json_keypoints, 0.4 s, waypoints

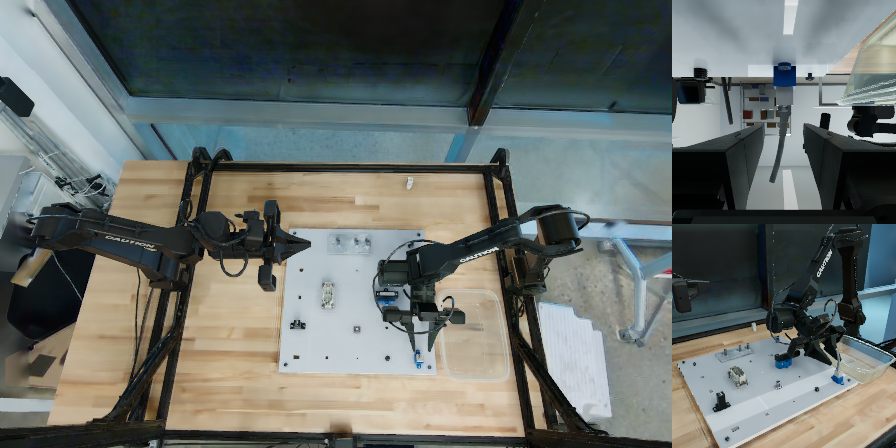R 279 171 85, 1 91 -42, -100 1 1, 32. Camera 467 306 1038, 2 -43 -90, -100 -2 -1
{"arm": {"points": [278.2, 62.1, 135.2, 304.7, 171.0, 85.0, 253.1, 171.4, 85.3]}}

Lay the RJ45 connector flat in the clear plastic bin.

{"arm": {"points": [277.9, 83.1, 125.7, 303.7, 192.3, 75.8, 251.9, 192.2, 75.7]}}
